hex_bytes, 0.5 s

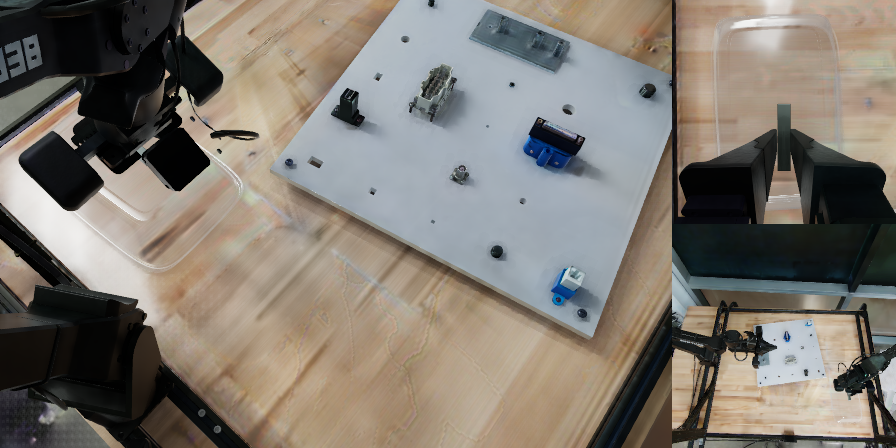R -208 457 327, -31 91 29, 65 -2 76, 10. Camera 551, 1 89 46, 100 -1 0

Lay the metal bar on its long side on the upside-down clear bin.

8587D28A88158117FEFE7
